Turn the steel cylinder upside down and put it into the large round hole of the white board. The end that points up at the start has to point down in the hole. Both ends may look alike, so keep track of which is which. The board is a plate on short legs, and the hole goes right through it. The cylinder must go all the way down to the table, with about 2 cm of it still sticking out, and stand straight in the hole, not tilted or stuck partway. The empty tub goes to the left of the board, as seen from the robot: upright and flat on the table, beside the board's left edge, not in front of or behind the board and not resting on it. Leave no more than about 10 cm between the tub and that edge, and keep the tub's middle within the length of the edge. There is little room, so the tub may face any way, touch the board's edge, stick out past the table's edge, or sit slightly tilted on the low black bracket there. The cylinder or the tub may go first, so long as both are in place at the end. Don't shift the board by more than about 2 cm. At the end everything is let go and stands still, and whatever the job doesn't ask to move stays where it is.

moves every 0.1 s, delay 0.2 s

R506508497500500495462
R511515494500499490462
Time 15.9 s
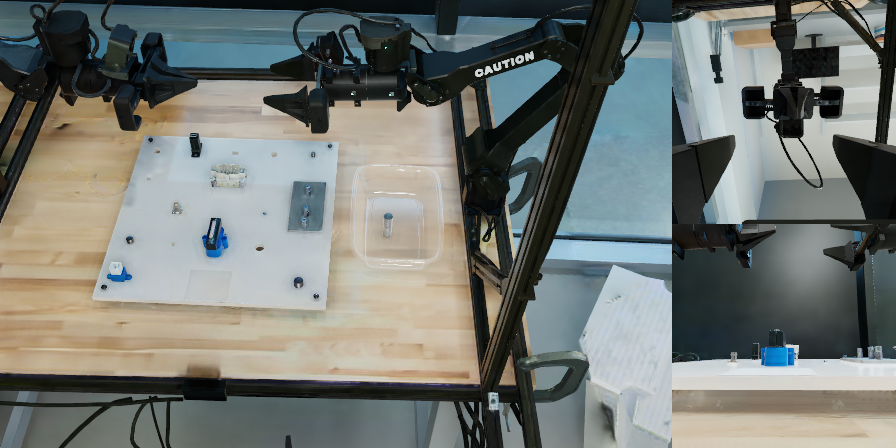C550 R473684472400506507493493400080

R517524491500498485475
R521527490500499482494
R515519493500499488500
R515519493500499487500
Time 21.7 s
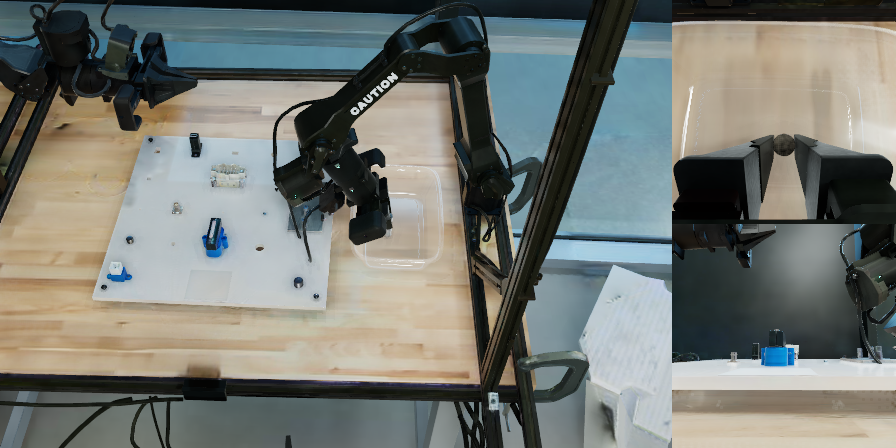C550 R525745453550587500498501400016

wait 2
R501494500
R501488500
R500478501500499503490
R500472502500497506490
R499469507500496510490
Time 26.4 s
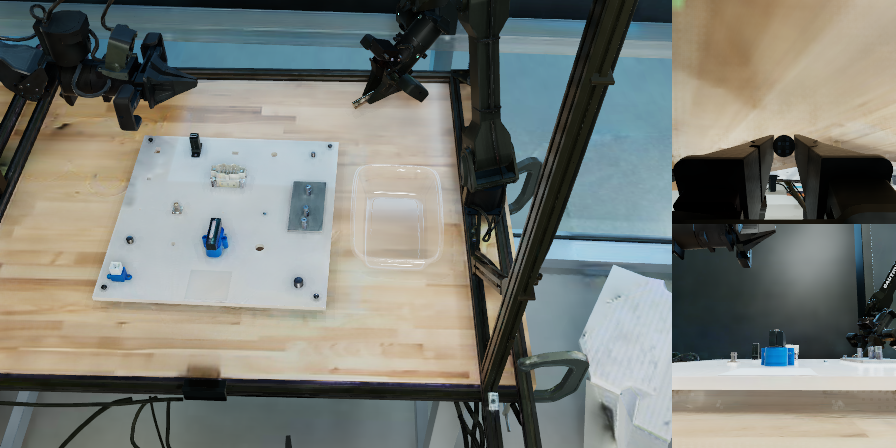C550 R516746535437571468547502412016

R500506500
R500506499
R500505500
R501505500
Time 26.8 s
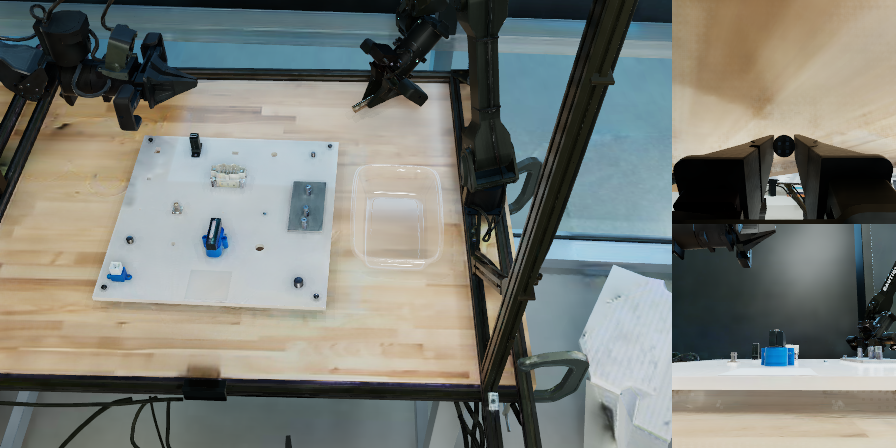C550 R516749535437571468547502412016

R501503500
hold
hold
hold
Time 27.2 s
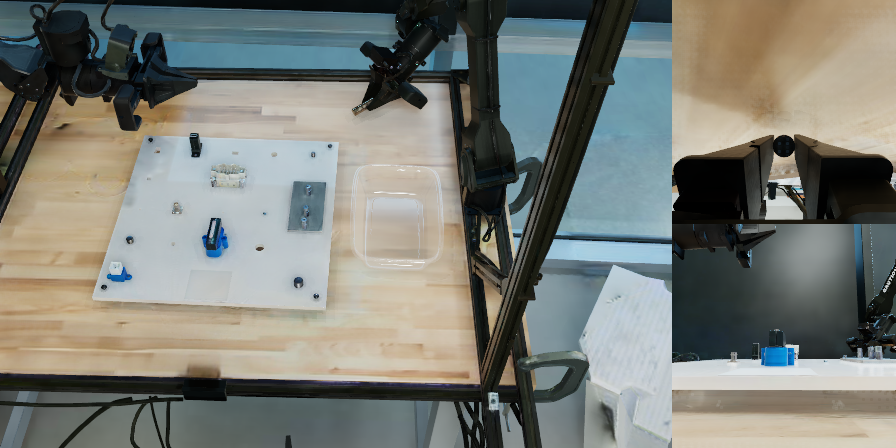C550 R516750535437571469547503412016

R500501500
R500503500
R499504500
R500505499
R500505500
R500505500
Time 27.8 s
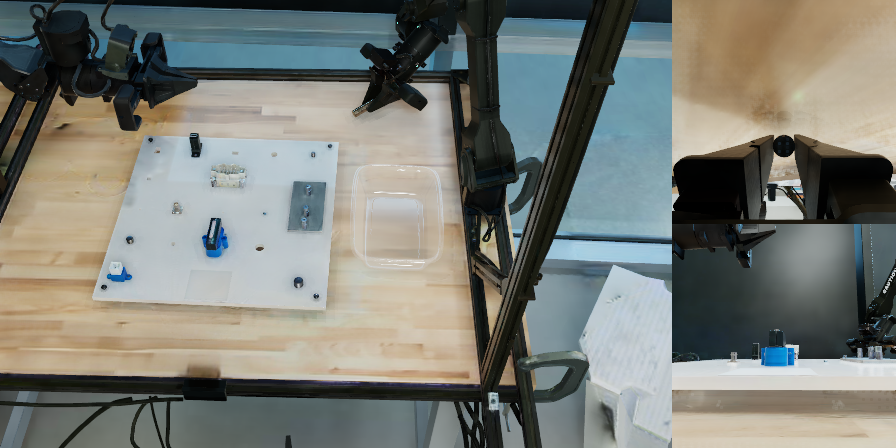C550 R516751535437571469547503412016

R500504500
R500500500
R500500500
hold
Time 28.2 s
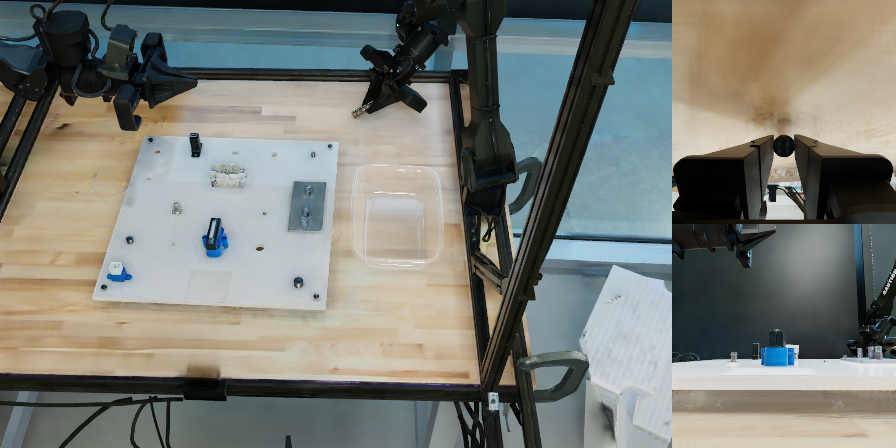C550 R516752535436570469546503411016

hold
R500501499500500500514
R500501499500500500512
R501501500500500500509
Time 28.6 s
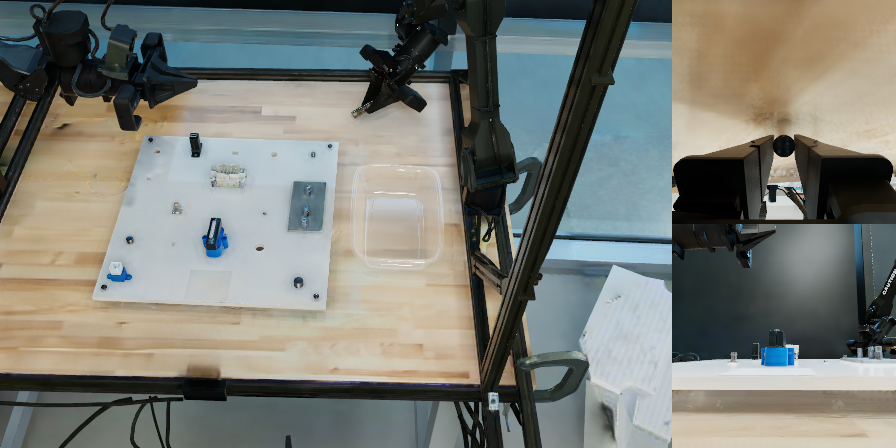C550 R516752535436570469547503412016

hold
hold
hold
hold
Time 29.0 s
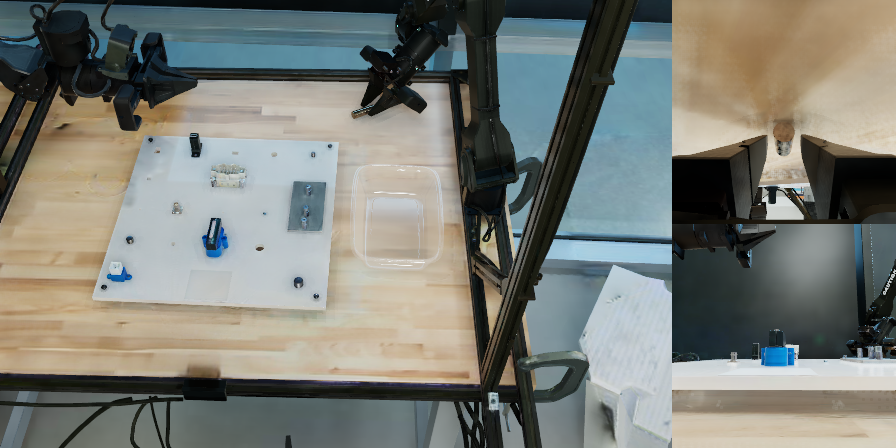C550 R516753535437571469547503412027

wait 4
R499500500502500496500
R499500500505500492500
R499500499507501486500
R499501500509501483500
R499501500510501482500
R499501500510501483500
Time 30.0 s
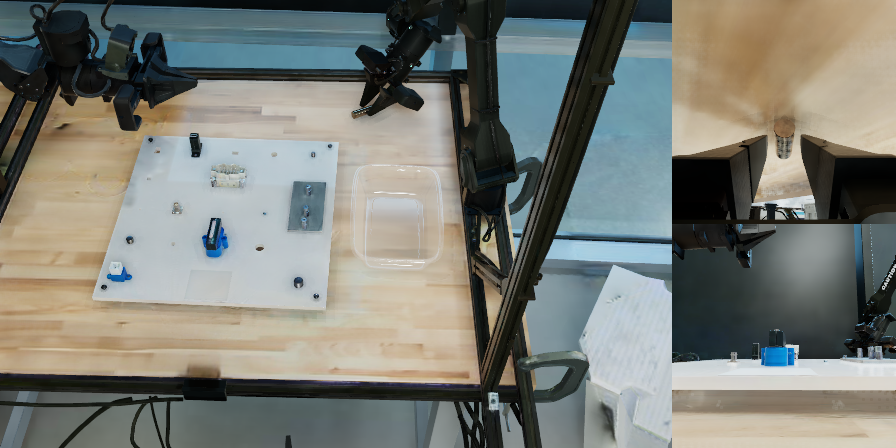C550 R516753535449583475547502412027

R499501500510501483500
R499500500510501483500
R499500500510501483500
R499500500510501482500
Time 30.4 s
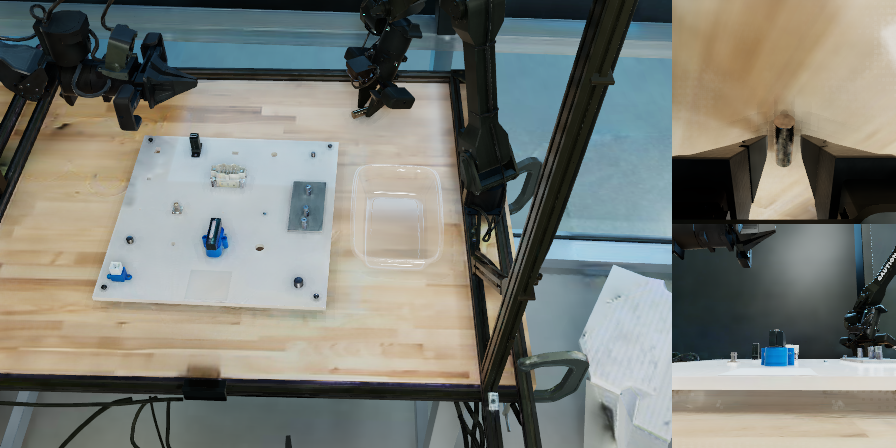C550 R515753535471595487547503412027

R499499500509501482500
R499499500509501483500
R499499500509501483500
R499499500510501483500
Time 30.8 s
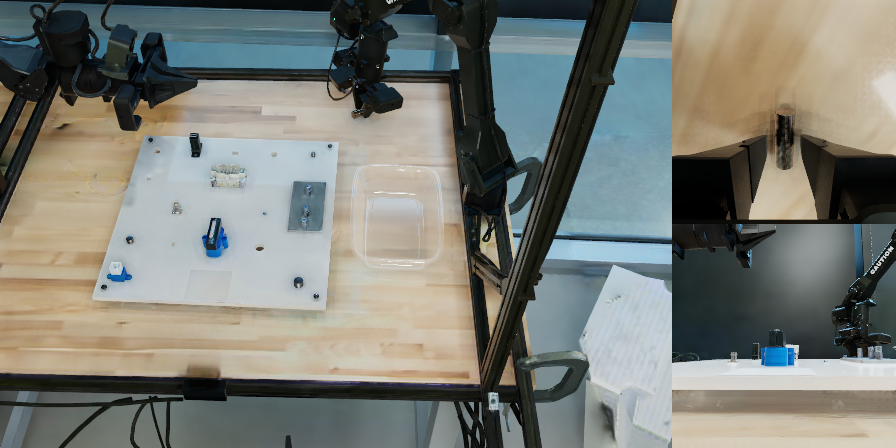C550 R515753534496600500548502412027

R499499500510500482500
R499499500510500482500
R499498500510501483500
R498498499510501483500
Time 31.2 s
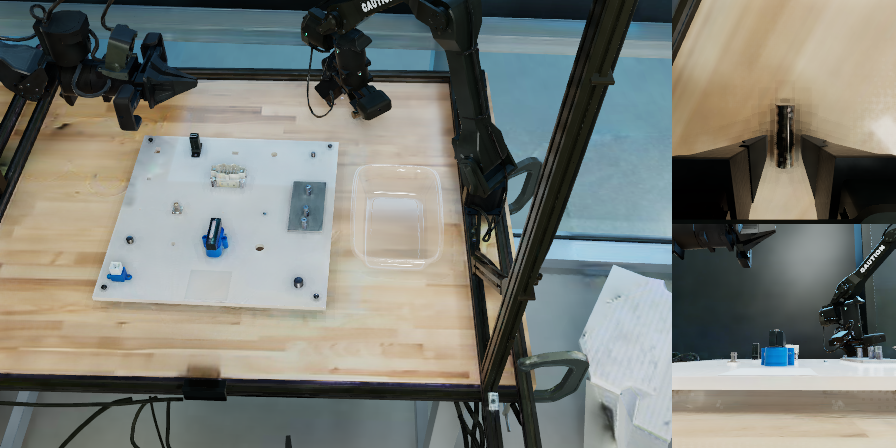C550 R514753534520597513549502413027

R499498499509501482500
R499498500509500482500
R499498500510500483500
R498498499510500483500
